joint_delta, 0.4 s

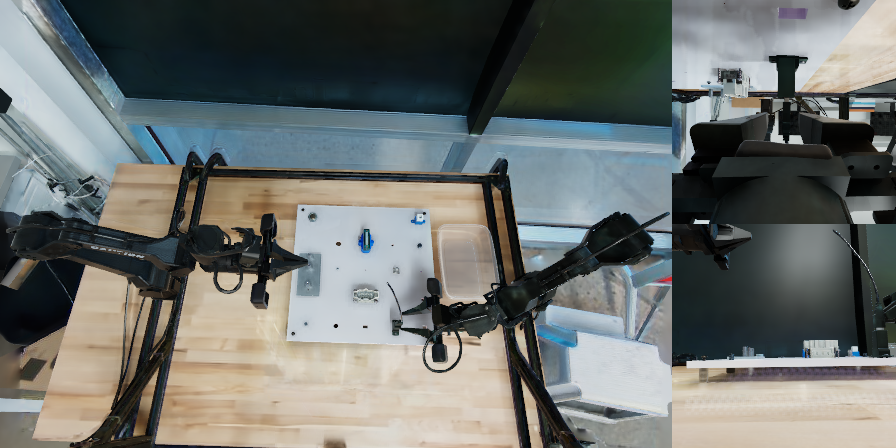R joints 28 74 8 41 26 10, 306 73 92, 92 -1 -40, 1 100 -1, 30. Camera 476 244 1018, 0 -42 -91, -100 -2 1

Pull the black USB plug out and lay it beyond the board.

R485554516544485492498
